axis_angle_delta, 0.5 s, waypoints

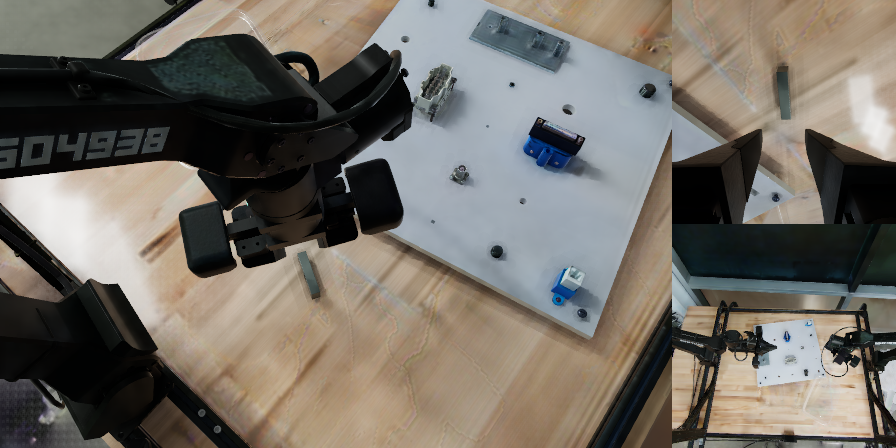R 203 -33 66, 12 4 -99, -82 57 -8, 33. Camera 53 -202 551, 35 29 -89, 65 -76 1

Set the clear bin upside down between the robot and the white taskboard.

position: 2.6 7.7 3.6; rotation: 0.57 -0.76 0.31 15.4; gripper: 3.4
